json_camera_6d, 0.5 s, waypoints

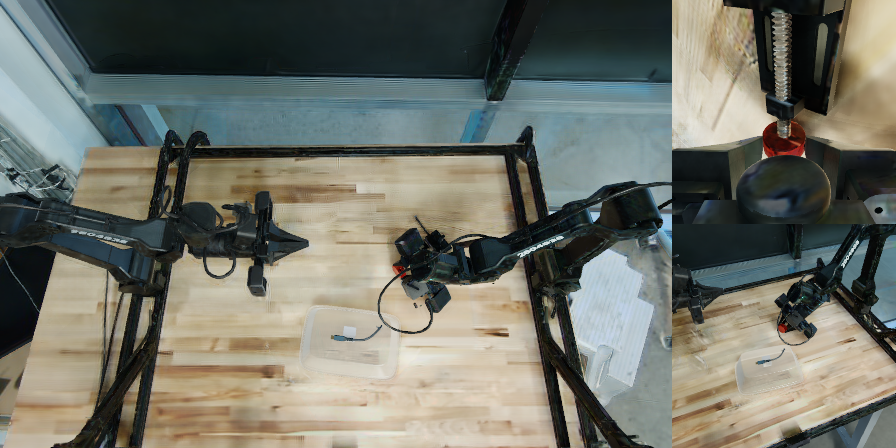R 153 107 1056, -55 9 83, 47 86 22, 34. Camera 1030, -2 -43 -90
{"arm": {"position": [0.153, 0.107, 1.056], "rotation": [0.692, -0.509, 0.513, 0.465, 0.857, 0.222], "gripper": 0.034}}

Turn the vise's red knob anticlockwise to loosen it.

{"arm": {"position": [0.149, 0.101, 1.057], "rotation": [0.820, -0.322, 0.473, 0.550, 0.670, -0.498], "gripper": 0.022}}
